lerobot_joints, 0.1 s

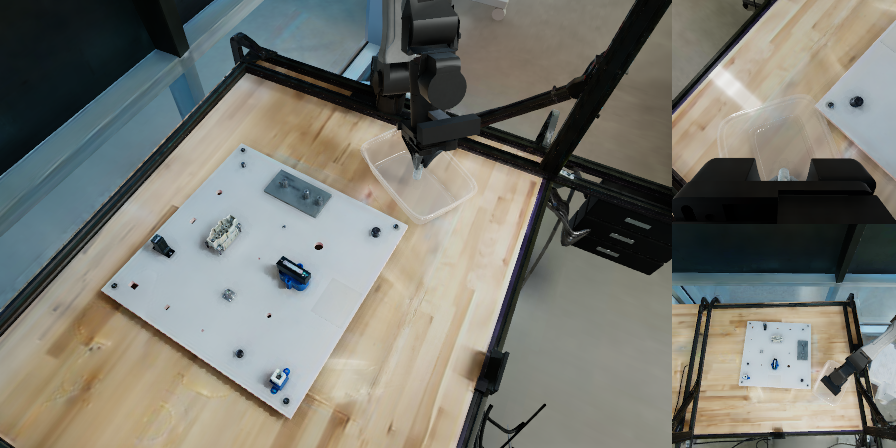R joints 35 62 41 -43 -3 -3, 173 129 72, 33 30 -90, 63 -78 -3, 13. Camera 733 231 712, -48 -24 -84, -45 89 0
{"j1.pos": 34.7, "j2.pos": 62.4, "j3.pos": 41.2, "j4.pos": -42.6, "j5.pos": -3.4, "j6.pos": -3.3, "grip.pos": 18}

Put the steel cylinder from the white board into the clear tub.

{"j1.pos": 34.9, "j2.pos": 61.8, "j3.pos": 37.4, "j4.pos": -38.0, "j5.pos": -2.1, "j6.pos": -3.6, "grip.pos": 0}
